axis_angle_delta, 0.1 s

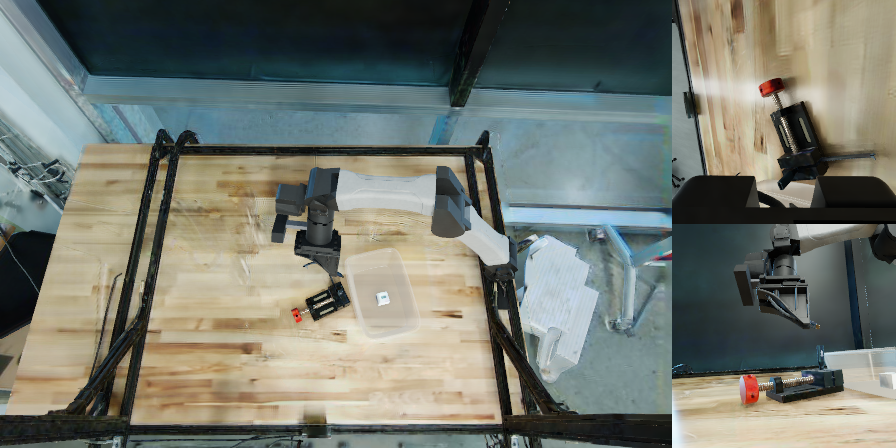R 419 37 119, 9 54 -84, -3 -84 -55, 8. Camera 425 339 1054, -1 -41 -91, -100 0 1

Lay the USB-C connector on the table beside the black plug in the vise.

position: 3.0 -0.8 -1.5; rotation: -0.05 0.49 -0.87 27.3; gripper: 0.0
